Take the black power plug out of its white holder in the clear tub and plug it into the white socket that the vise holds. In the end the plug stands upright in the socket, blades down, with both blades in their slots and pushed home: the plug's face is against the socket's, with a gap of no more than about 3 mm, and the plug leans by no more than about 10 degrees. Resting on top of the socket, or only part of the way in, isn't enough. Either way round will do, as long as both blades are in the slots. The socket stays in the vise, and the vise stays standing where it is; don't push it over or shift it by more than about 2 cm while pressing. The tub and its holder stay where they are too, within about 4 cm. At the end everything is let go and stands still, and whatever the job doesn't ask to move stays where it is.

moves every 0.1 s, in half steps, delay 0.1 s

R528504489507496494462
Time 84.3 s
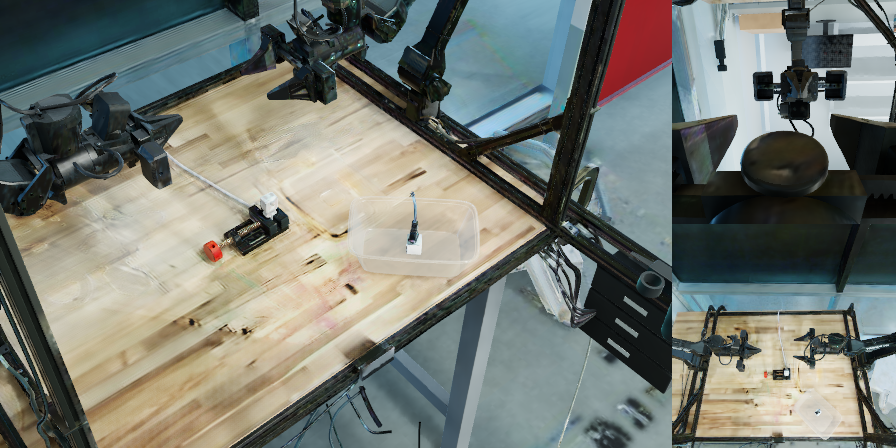C545 R468693522420509441559497419080

R557508478514490489462
R547504481512492491474
R545506483512494491494
R557508478516492488500
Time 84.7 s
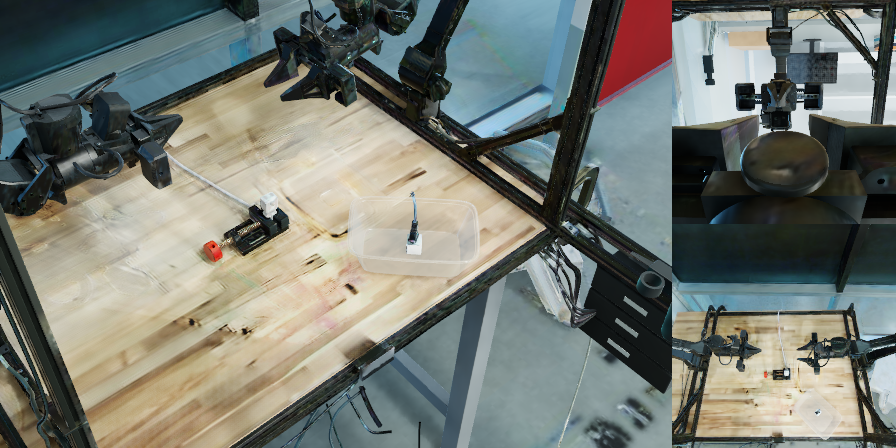C545 R477694519424518438563498422043

R570512473519488483500
R543508484512492489500
R543508484510492491500
R557510478514492489500
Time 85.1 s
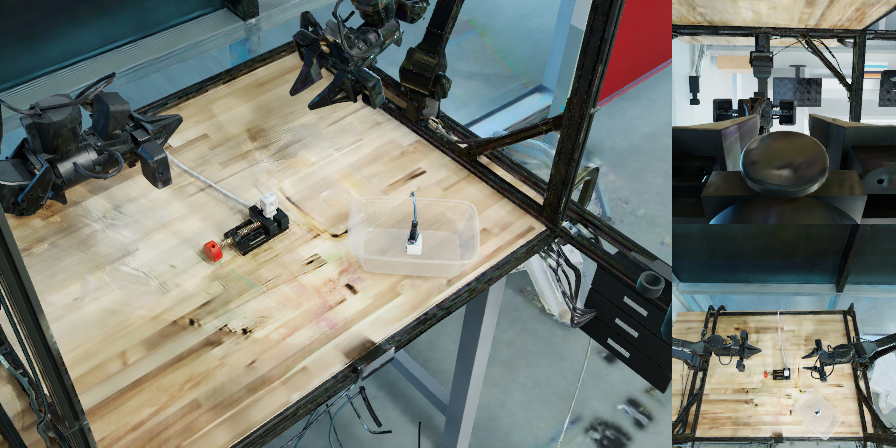C545 R488696514430531436568501427042

R570514473517488486500
R542510486510494491500
R542510486510494491500
R557518478516490488500
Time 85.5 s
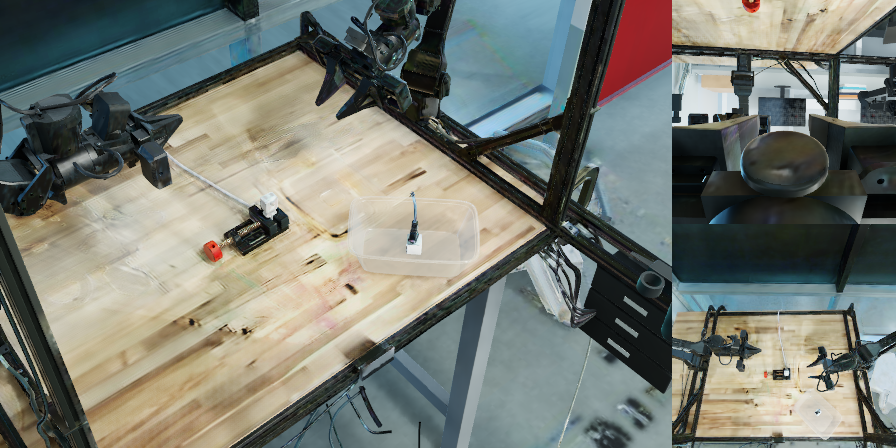C545 R498698510436541435572502431042

R570522473519488485500
R543514484512494491500
R541514484510494491500
R553524481516492488500
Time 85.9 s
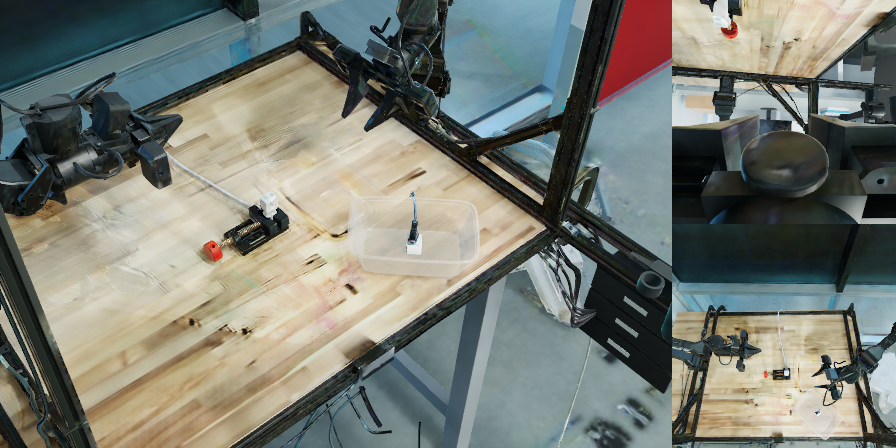C545 R509701507444552436576503436042

R566528476519488485500
R542518486512492491500
R538524487510492491500
R549534482514490489500
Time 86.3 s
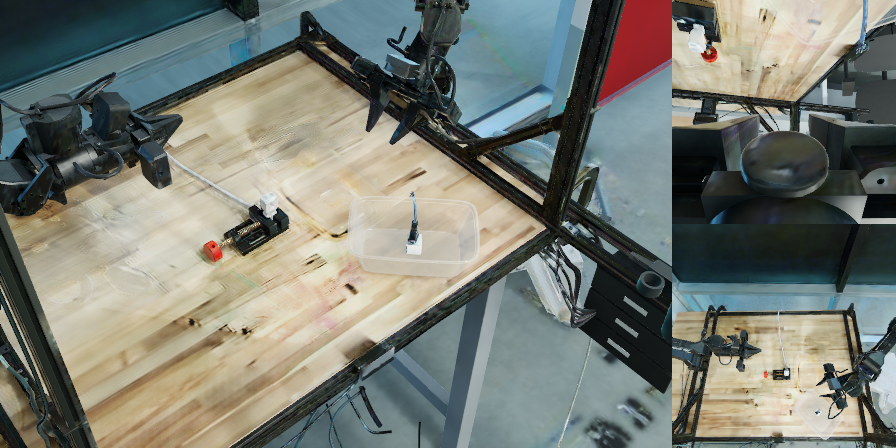C545 R519705503452562438580504441042

R560542477517488486500
R538526487512494491500
R532534486512494491500
R536548485515490486500
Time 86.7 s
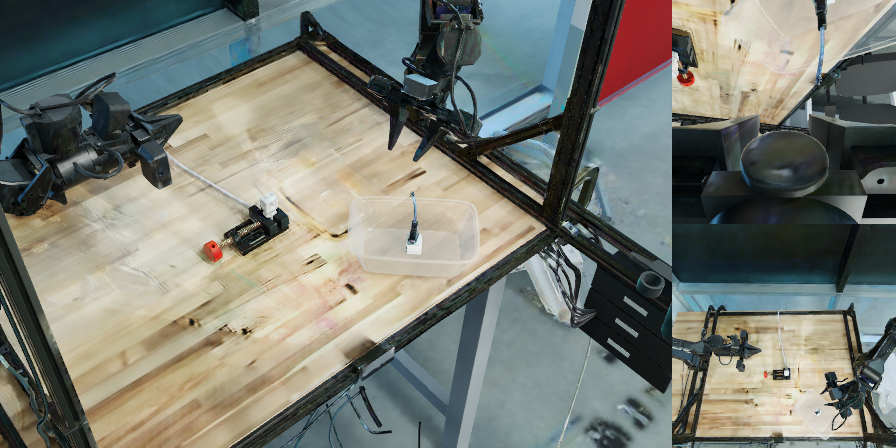C545 R528712500460571442584503446042

R545562483519488485500
R528538489510492491500
R514544490507496494500
R510554489507496494500
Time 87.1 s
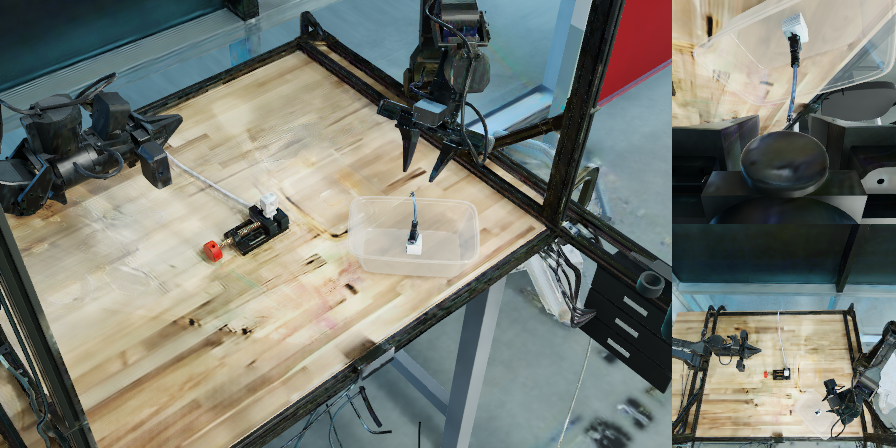C545 R534721498469579447587501450042

R512560491507496494500
R508548492505496497500
R504538493
R501530494
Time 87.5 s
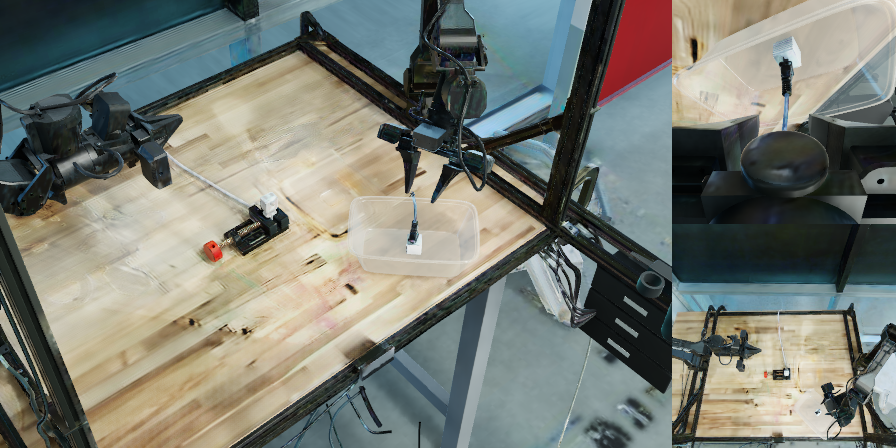C545 R536731496473582449588500452042

R499524494
R499520496
R500516498
R500514498
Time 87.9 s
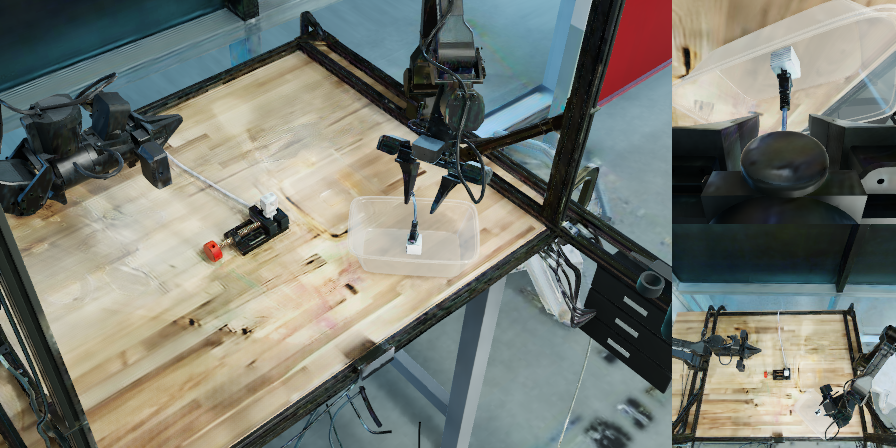C545 R536736495473582449588500453042

R498514499
R500514498
R500514498
R500512500
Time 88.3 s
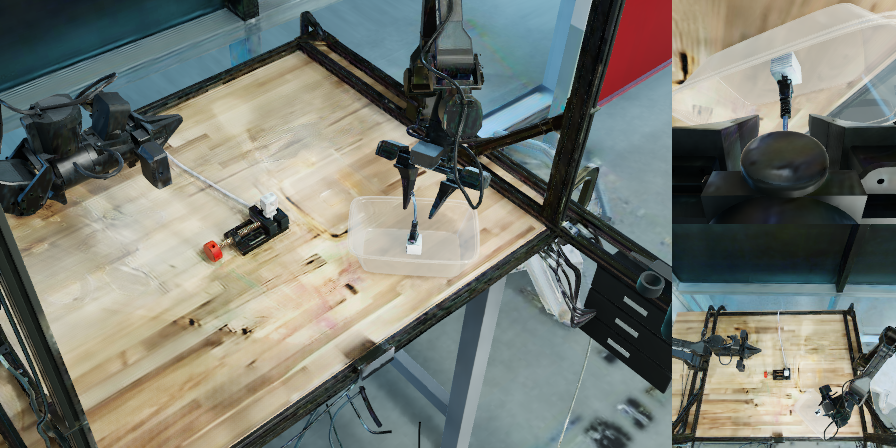C545 R536738494473582450588500453042

hold
hold
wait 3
R496514493
R495524487
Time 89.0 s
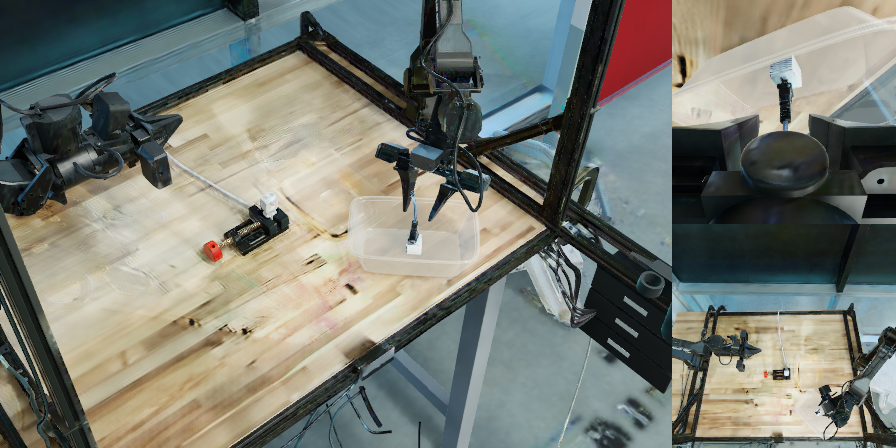C545 R536740494473582450588500453042

R494526485
R495520489
R496514493
R497510495
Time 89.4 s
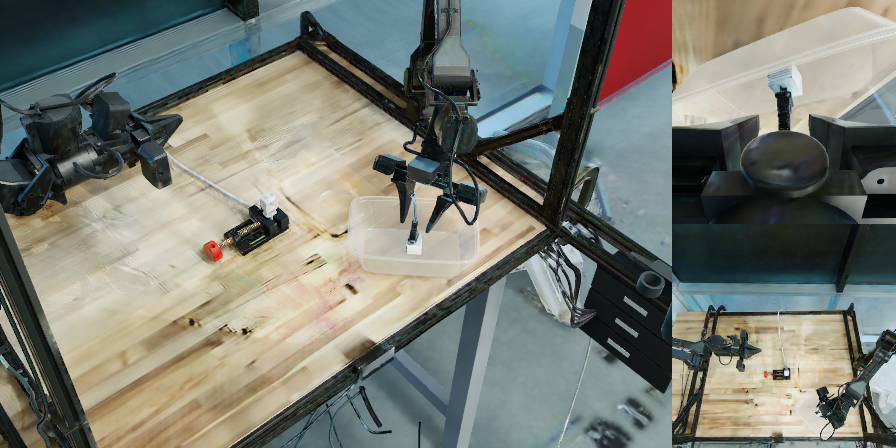C545 R535744492473582450588500453042

R499510494
R497510495
R497512495
R497510495
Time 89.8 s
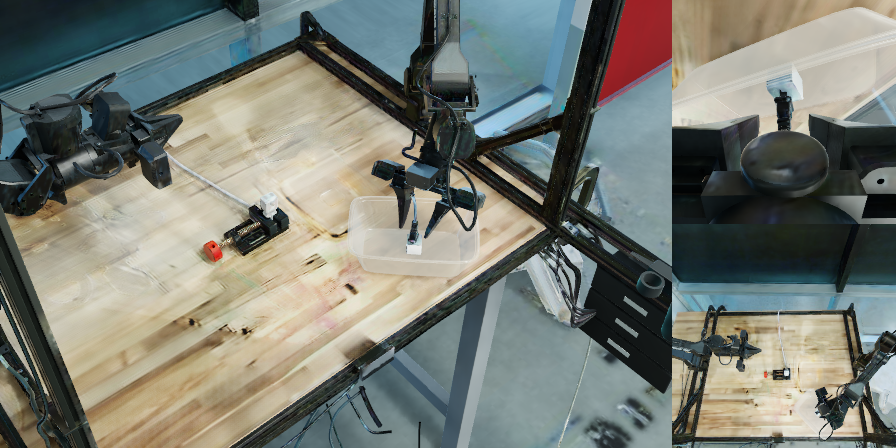C545 R534746491473582450588500453042

R499512496
R499506496
hold
hold
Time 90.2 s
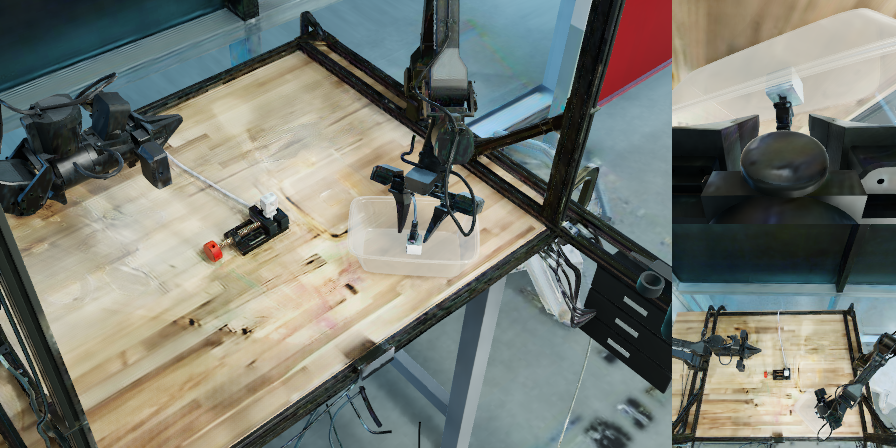C545 R534748490473582450588500453042

hold
hold
R500500500500500500460
R500500500500500498460
R500500500500500498471
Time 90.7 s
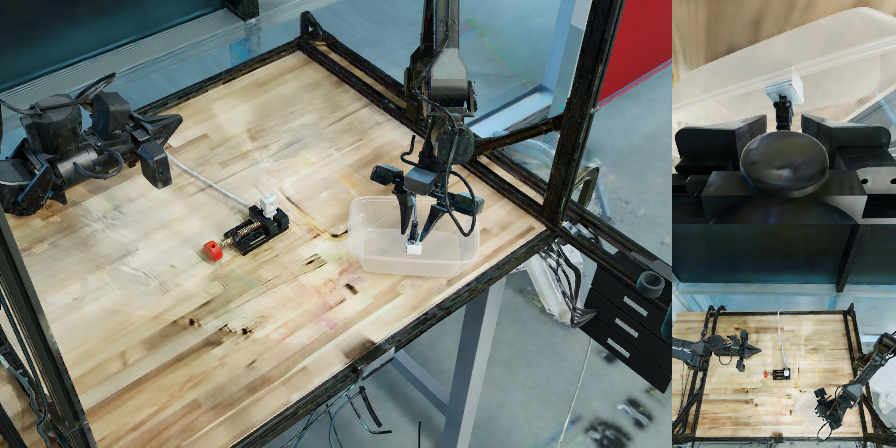C545 R534748490473582450588500453021

R500500500500500500488
R500500500500500502488
R500500500500500500488
R498494500
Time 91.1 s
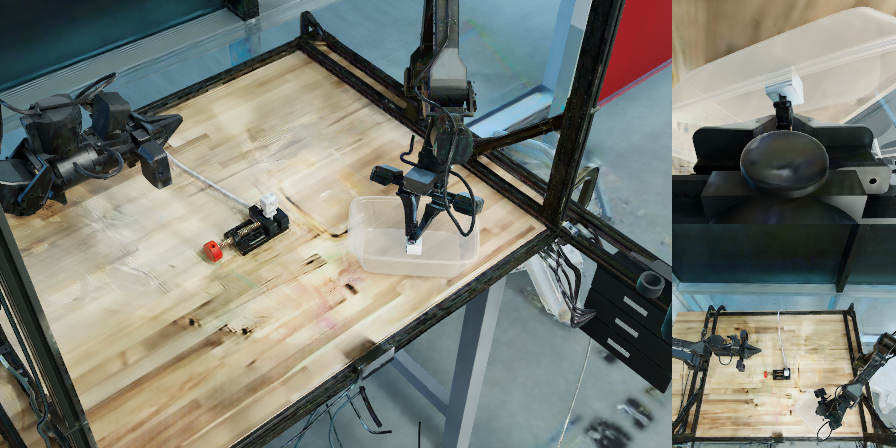C545 R534748490474582450588499453013

R500492502
R500486500
R500484500
R500474500
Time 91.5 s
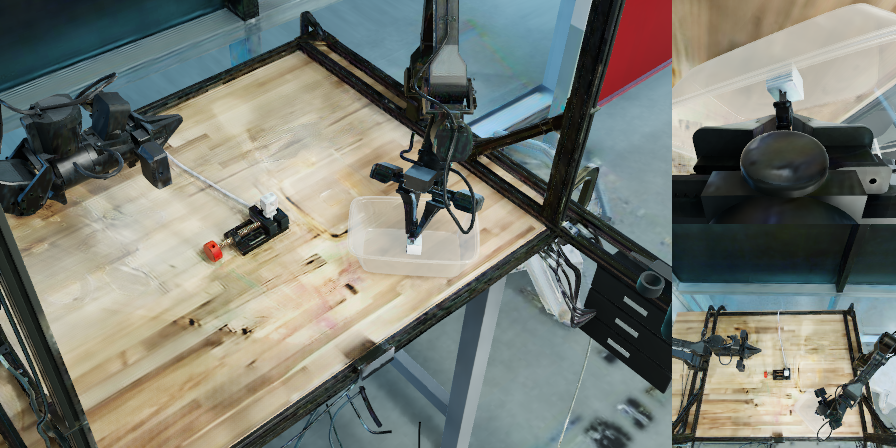C545 R534746490474582450588499453013

R500466500
R496454501
R494444501
R477432506500506502490
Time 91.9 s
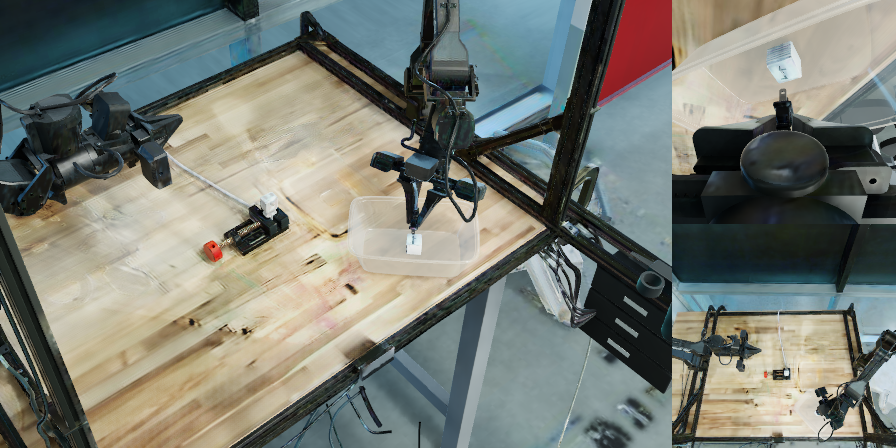C545 R533738490474582450588499453013

R459424510500514502490
R442440514500516500490
R433458514498514500490
R435470513500514500490
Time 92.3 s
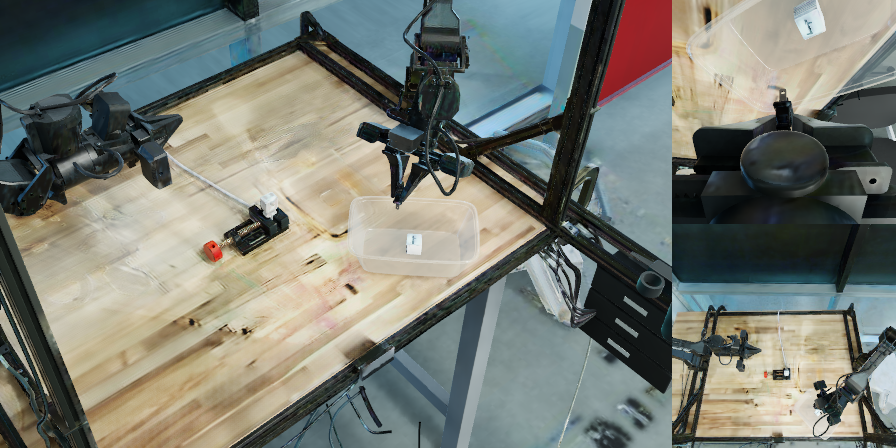C545 R526727491470582452584500446013

R433476514500514500490
R430484517500514500490
R428490517500514500490
R428492515499512502490
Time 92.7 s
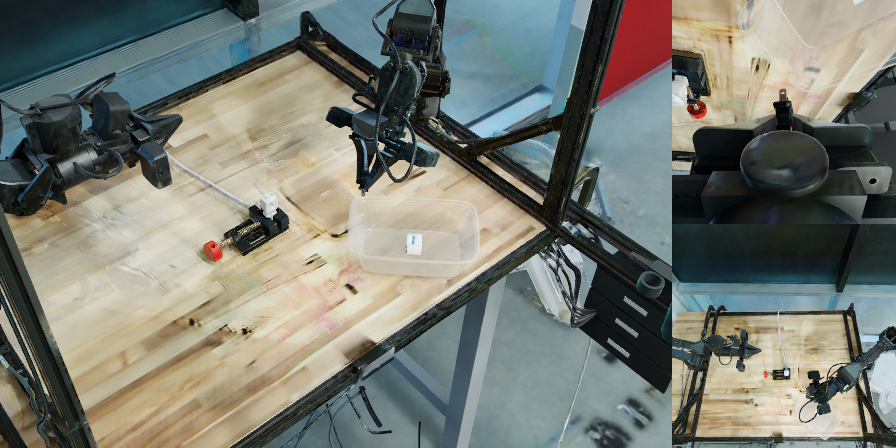C545 R512722494465582455579500438013

R428496517500514500490
R428498517500514500490
R428502515500514500490
R428506515500512500490
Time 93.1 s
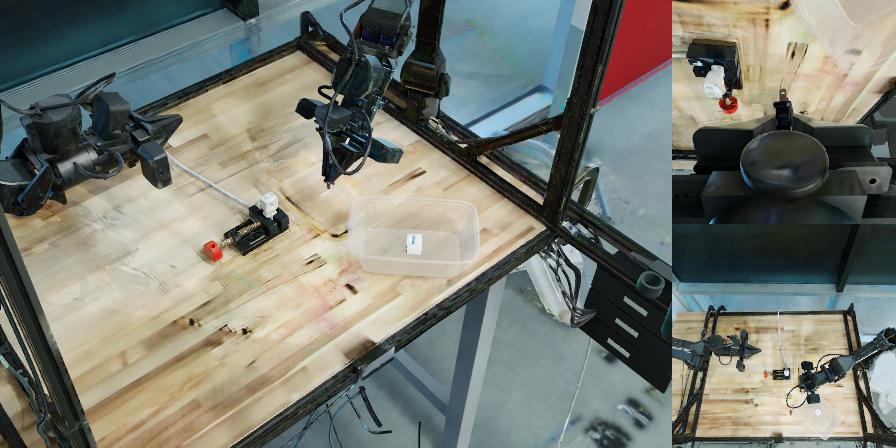C545 R498721497461582458573500431013

R428506515500512500490
R434512516500510500490
R441514512500508502490
R451514512
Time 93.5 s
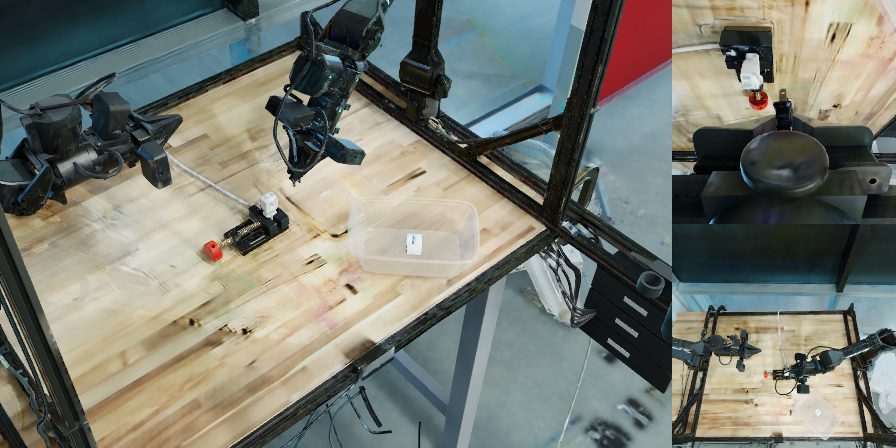C545 R484723501458582462567500425013

R461510509500504500490
R470508505
R480512503
R486514501
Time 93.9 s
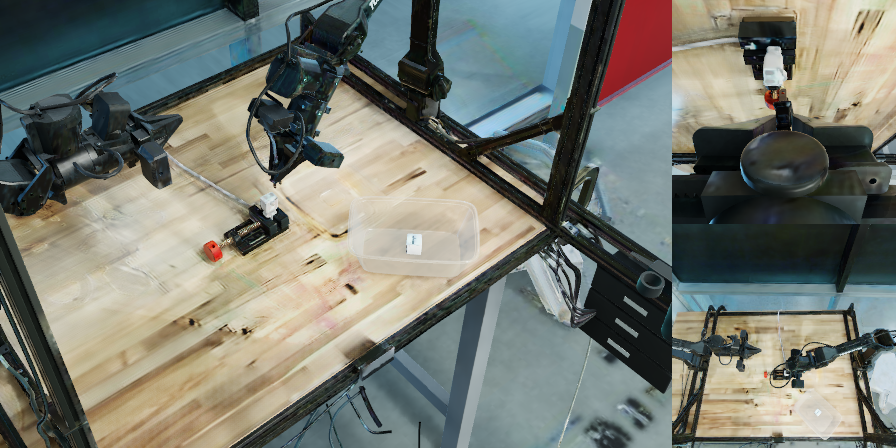C545 R475726502457582463564500424013

R490514502
R490510502
R493510504
R492508502
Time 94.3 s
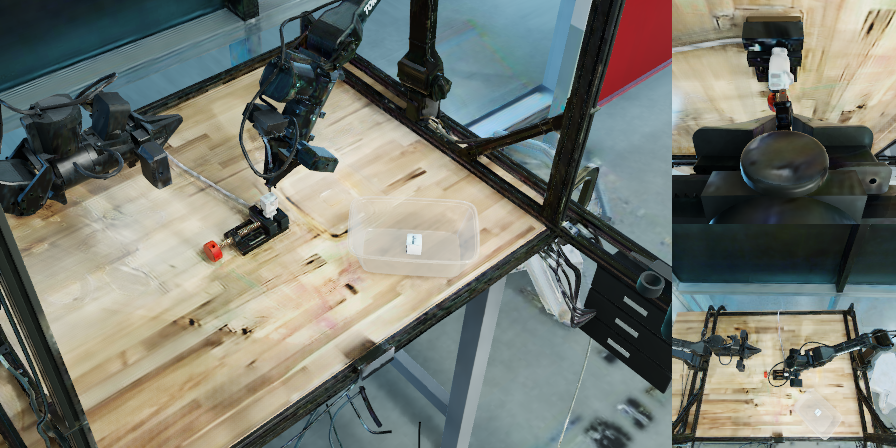C545 R473728503457582463565500424013

R492510502
R492510502
R496506501
hold
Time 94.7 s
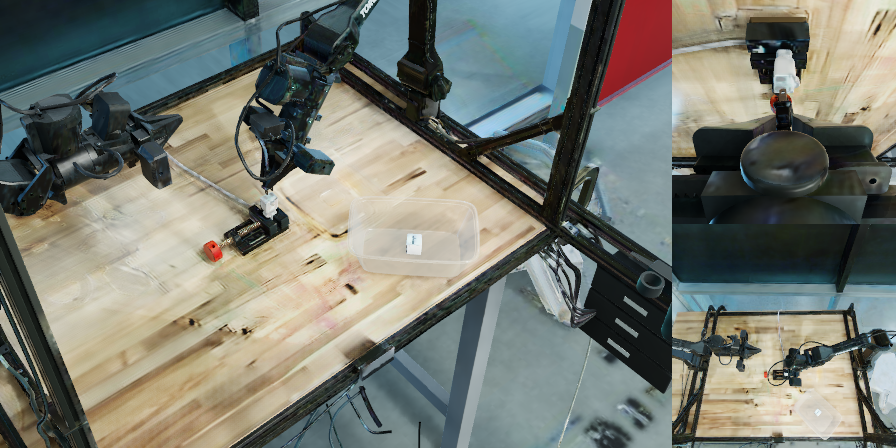C545 R472730503457582463565500424013

hold
hold
R500506500
R500510500
R501508498
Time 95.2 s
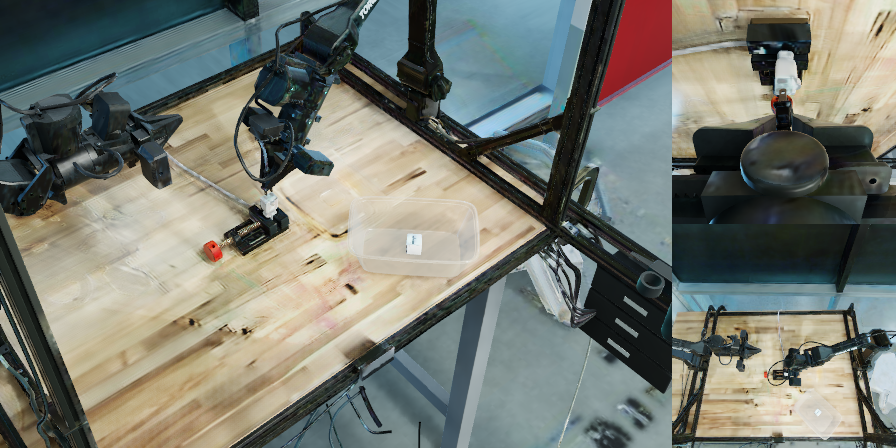C545 R472731503457582463565500424013

R500508498
R500510500
R500510500
R500512500
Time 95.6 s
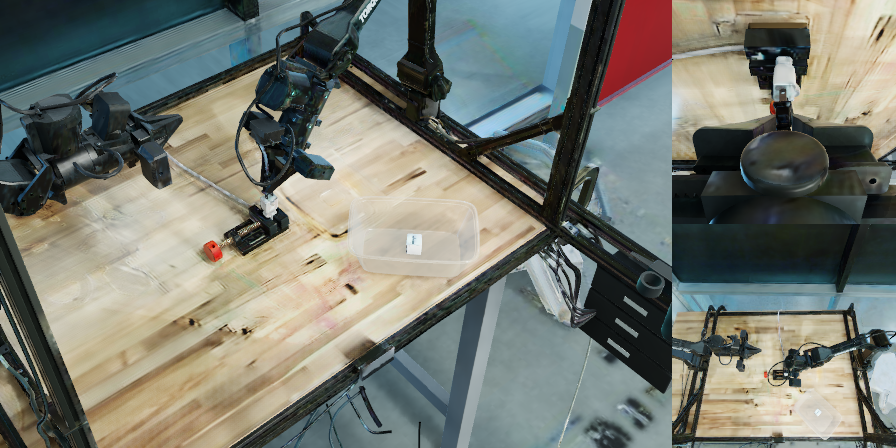C545 R472733503457582463565500424013

R500508500
R500510502
R500500500
R500500500
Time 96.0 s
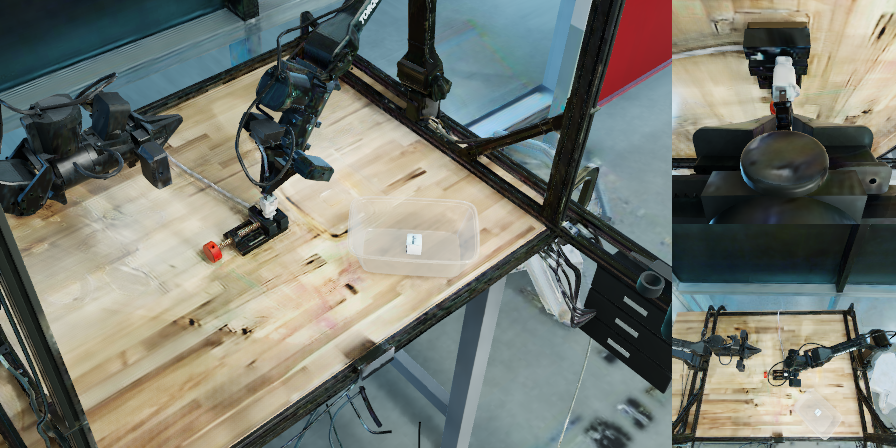C545 R472733503456582462565499424013

hold
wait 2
R500500500
R500496502
R501496504
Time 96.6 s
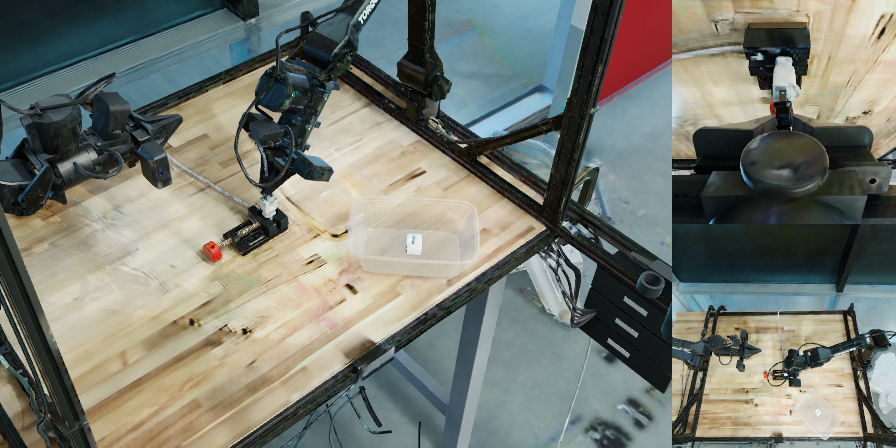C545 R472733502457582463565500424013

R501498504
R499504504
R499508502
R500510502
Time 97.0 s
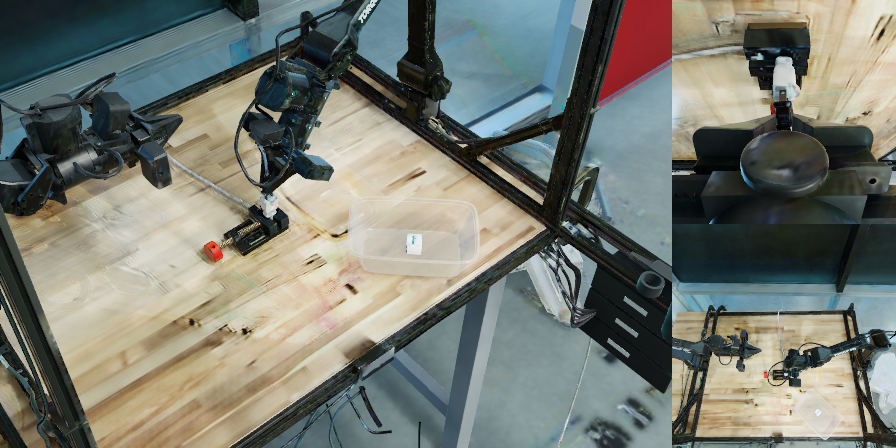C545 R472733503457582463565499424013

R502512501
R500500500
R500500500500500500490
hold
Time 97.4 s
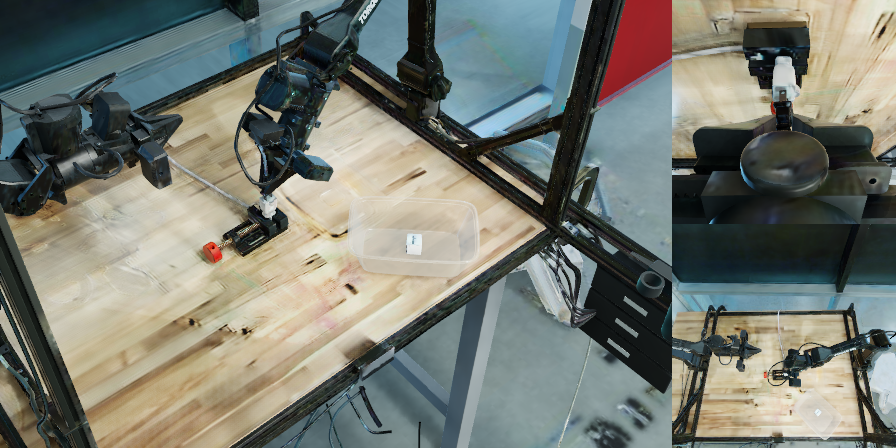C545 R472733503456582462565499424013

R500504502
hold
R502504501
R502500501
R500496502
R501498504
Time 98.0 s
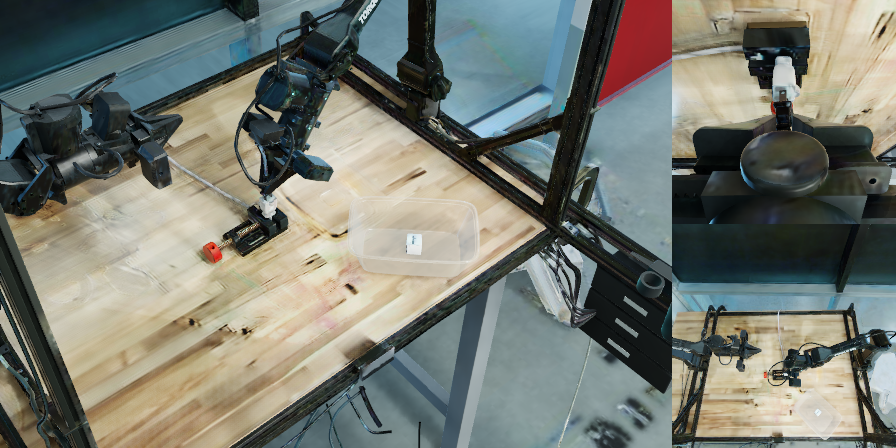C545 R472733503456581462565499424013

R499498506
R499504504
R500510502
R500512502
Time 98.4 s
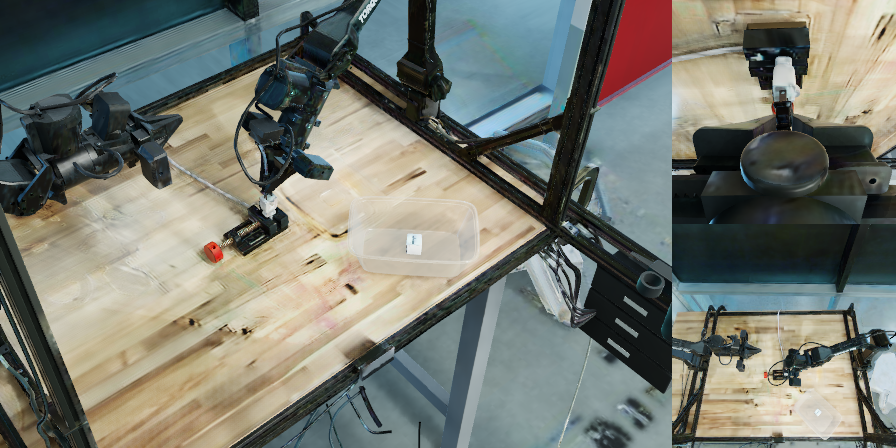C545 R472733503457582462565499424013

R501516504
R500500500
R500500500500500500490
R500504500
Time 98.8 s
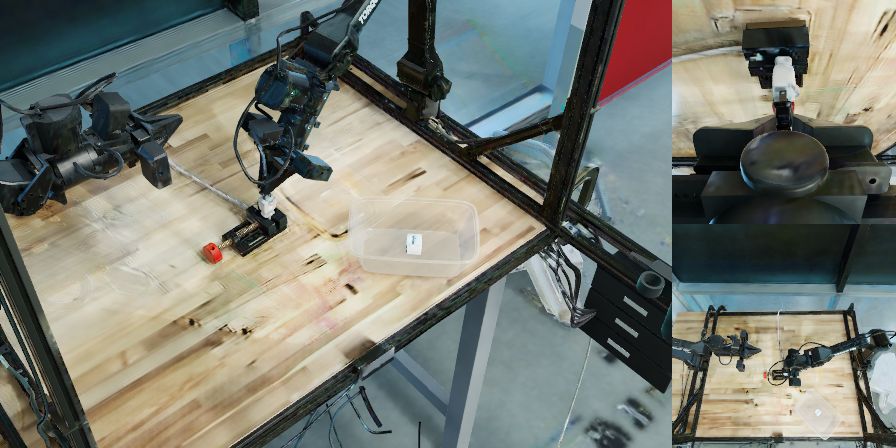C545 R471733503456581461565499424013

R500506502
R503506503
R500504502
R502502501
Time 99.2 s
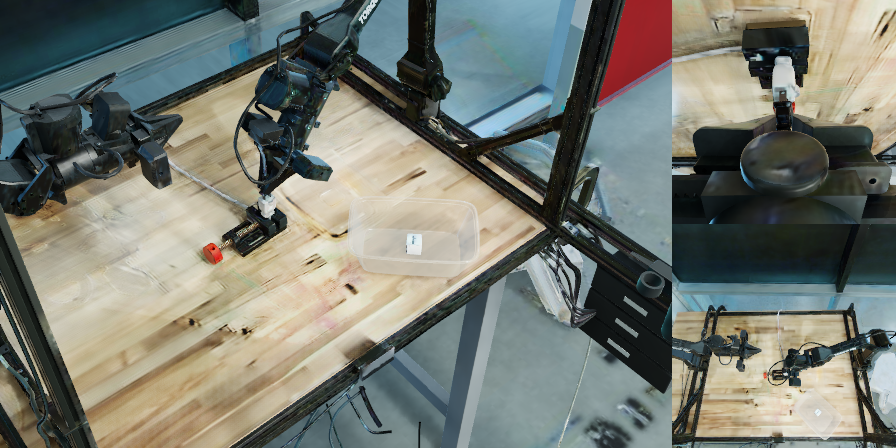C545 R471733503456581461565499424013

R502498501
R501498504
R499498506
R501504506
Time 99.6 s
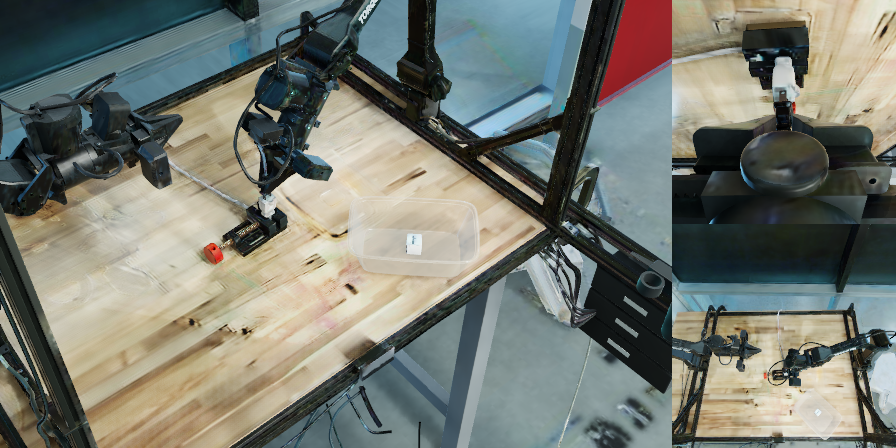C545 R471733503456581461565499424013

R501510504
R502512501
R502516501
R500512502
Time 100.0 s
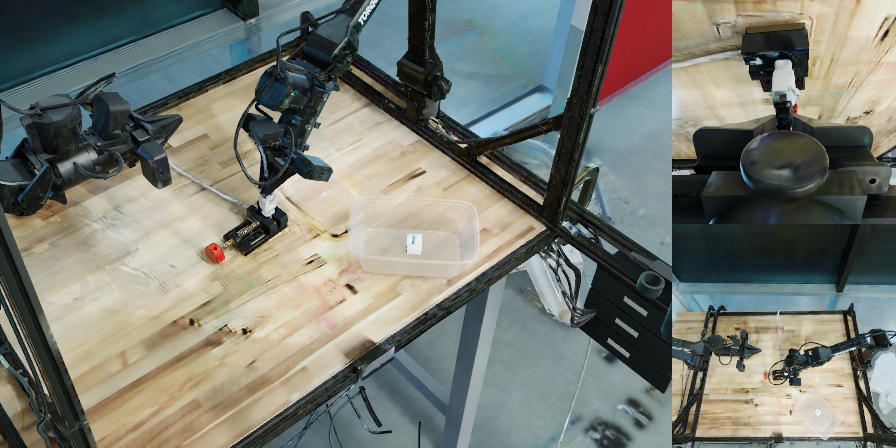C545 R471734504456581461565499424013

R500508502
R502510500
R500512500
R500514502
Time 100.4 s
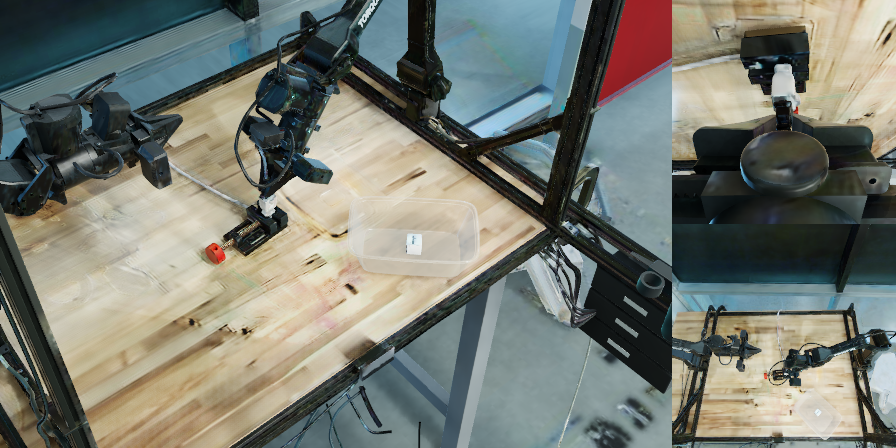C545 R471736503456581461565499424013

R503518503
R500500500
R500500500500500500490
hold
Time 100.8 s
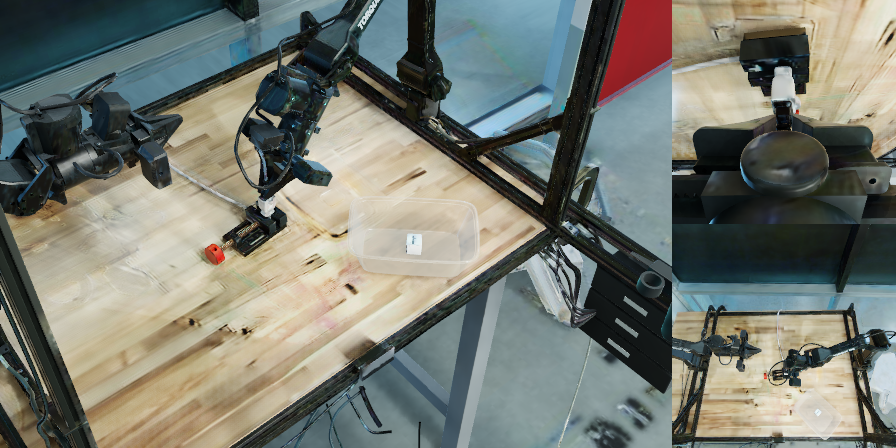C545 R471736503455580461565499424013

R500504502
R500504502
R501508504
R501512504
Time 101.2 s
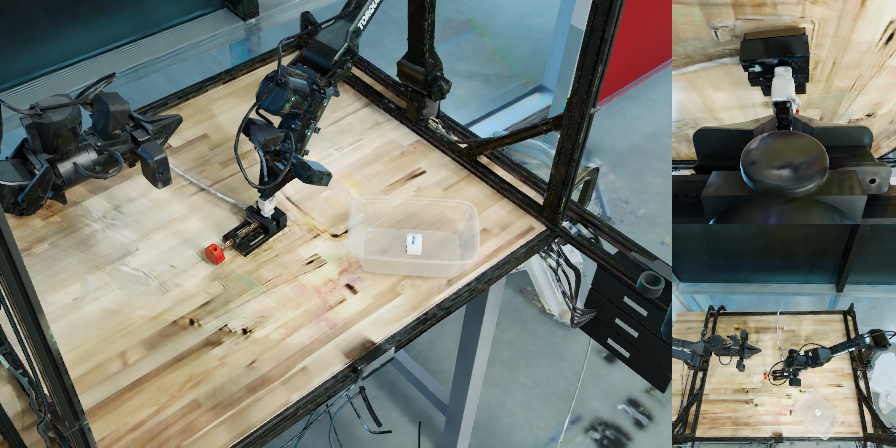C545 R471736503455580460565499424013

R502514501
R503516503
R500500500500500500490
hold
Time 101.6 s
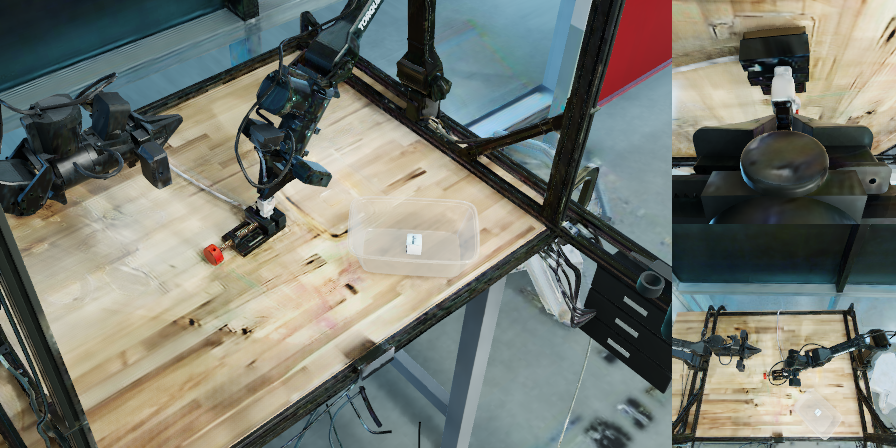C545 R471736503454579459565498424013

R502504501
R500504502
R500506502
R502506501502500500525
R502504501502500500525
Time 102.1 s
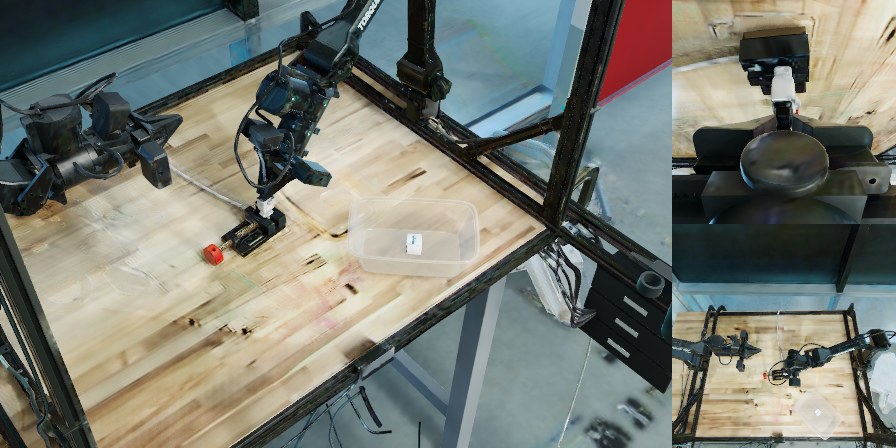C545 R471736503454579459565498424014

R503506503502500500520
R500498500
hold
hold
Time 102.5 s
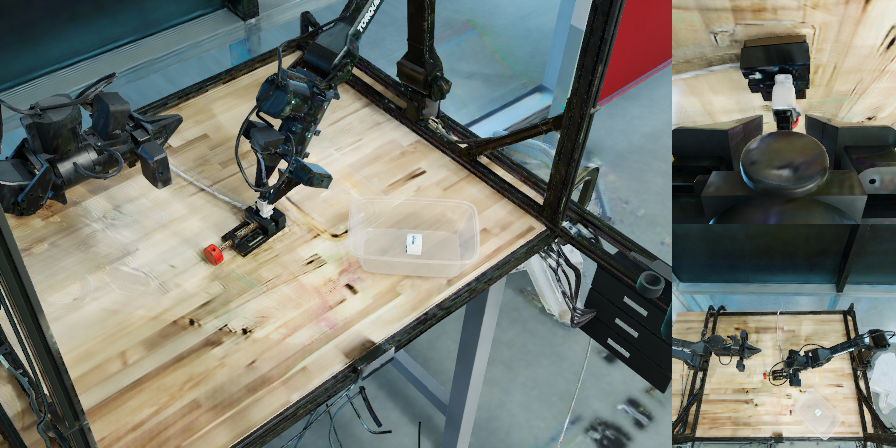C545 R471738503455580460565499424036

hold
R513476511
R526458525
R542442539
R552434545
R551442543
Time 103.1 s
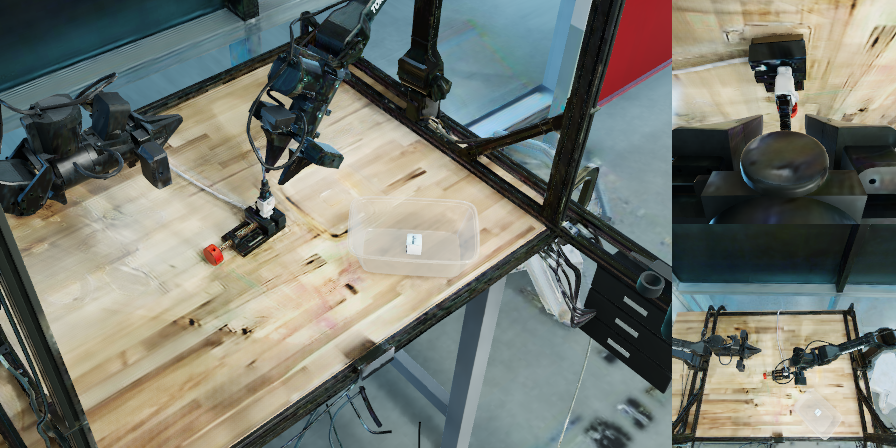C545 R477729509455580460565499424036

R544452539
R525476521
R508492506
R500500500
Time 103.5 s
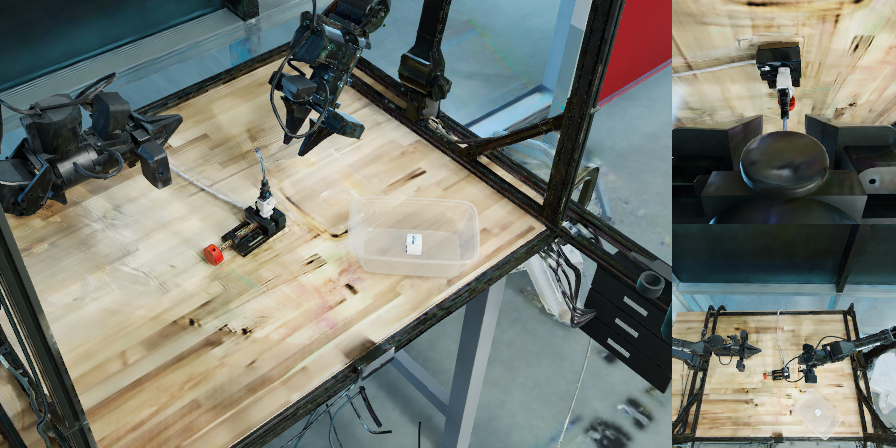C545 R484721514455580460565499424036

hold
hold
hold
hold
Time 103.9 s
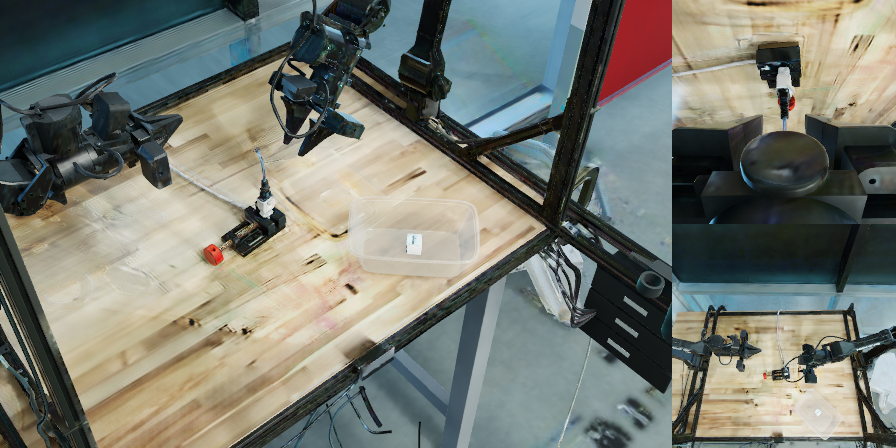C545 R484721514455580460565499424036

hold
hold
hold
hold
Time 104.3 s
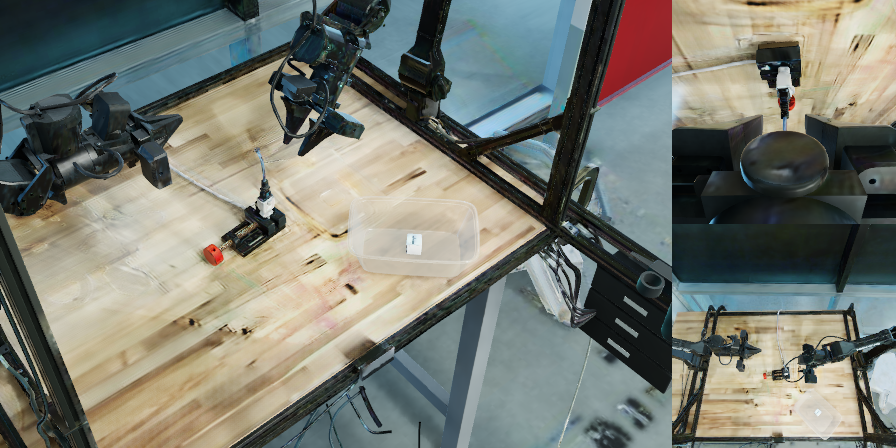C545 R484720514455580460565499424036

hold
hold
hold
hold
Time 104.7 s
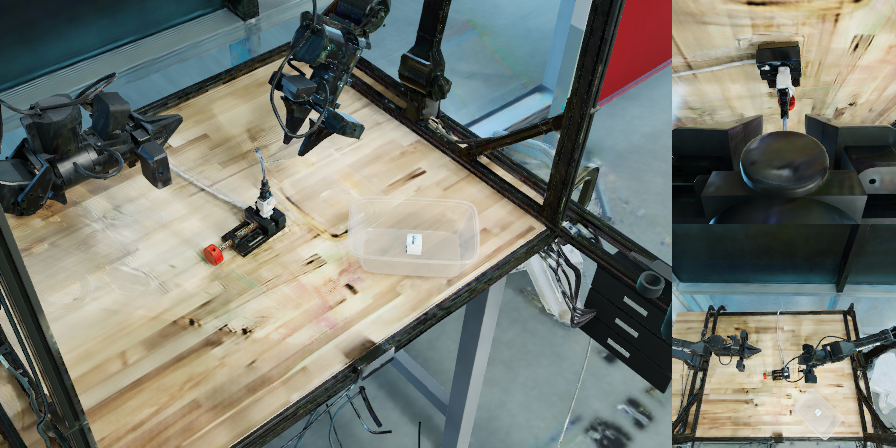C545 R484720514455580460565499424036

done
